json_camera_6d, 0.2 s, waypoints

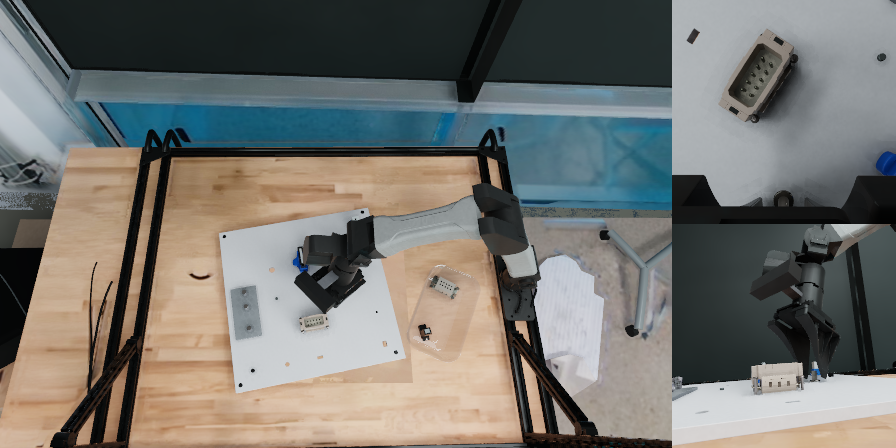R 15 141 1058, -26 60 76, -71 -65 28, 37. Camera 1072, 2 -40 -92
{"arm": {"position": [0.015, 0.141, 1.058], "rotation": [-0.661, 0.464, -0.590, -0.705, -0.653, 0.276], "gripper": 0.037}}

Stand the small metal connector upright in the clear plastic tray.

{"arm": {"position": [0.015, 0.141, 1.058], "rotation": [-0.661, 0.464, -0.590, -0.705, -0.653, 0.276], "gripper": 0.000}}
